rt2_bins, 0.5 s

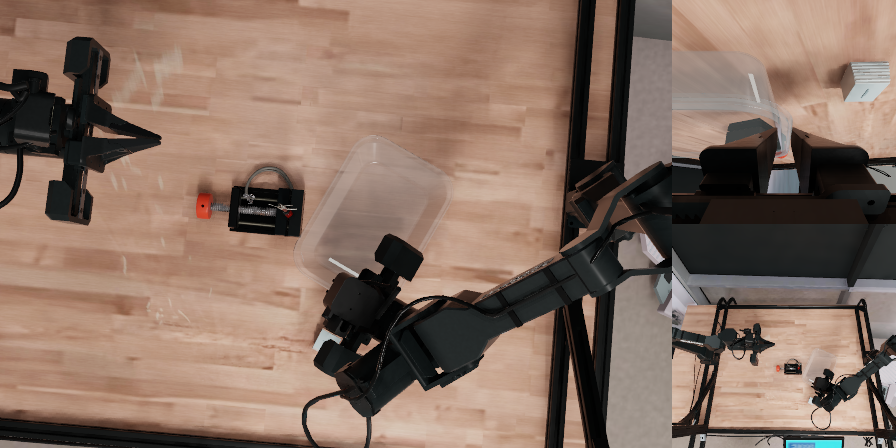R 336 147 54, 60 -28 -75, 41 91 0, 12. Camera 336 136 1054, 1 -7 -100, -100 -10 0

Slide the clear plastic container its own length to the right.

0 119 109 128 128 126 128 255
